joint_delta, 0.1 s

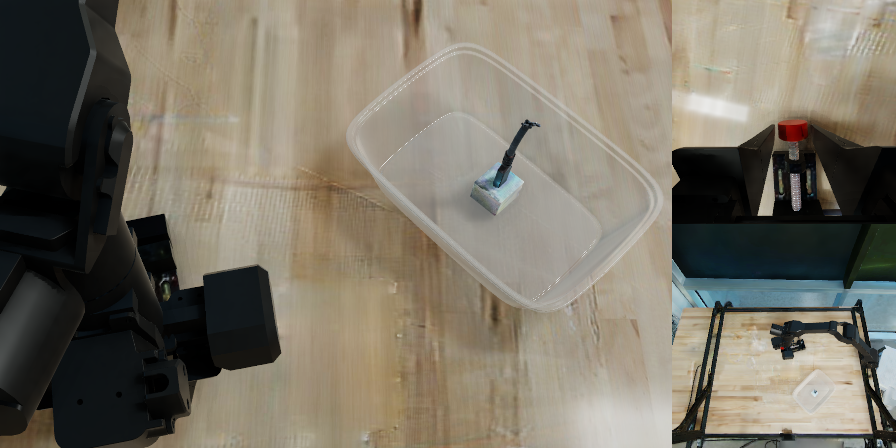R joints -12 132 106 -52 -8 -22, 487 -81 29, 24 9 -97, 19 -98 -4, 41. Camera 637 38 556, -47 1 -88, -1 100 1

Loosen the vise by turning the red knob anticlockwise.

R538465434569603517500
